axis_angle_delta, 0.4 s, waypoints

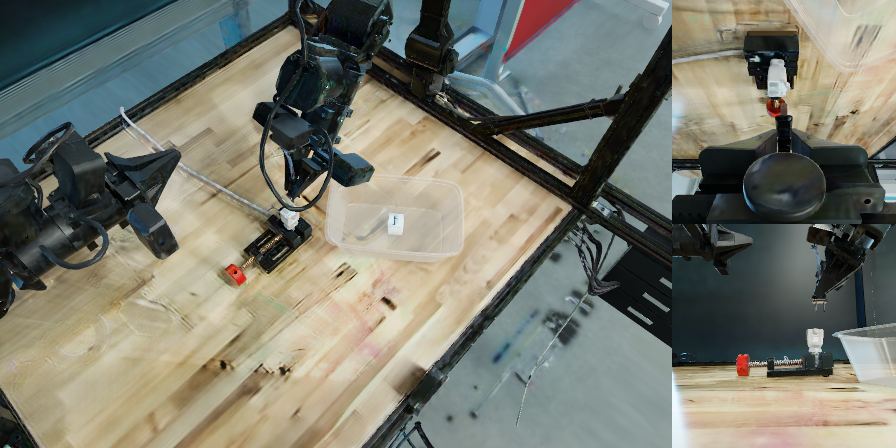R 408 62 138, 57 1 -82, -2 100 0, 12. Camera 693 430 747, -39 -38 -84, -70 71 -1

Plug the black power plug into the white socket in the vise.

position: 0.6 -0.4 -1.3; rotation: 0.54 -0.56 0.62 0.1; gripper: 0.0
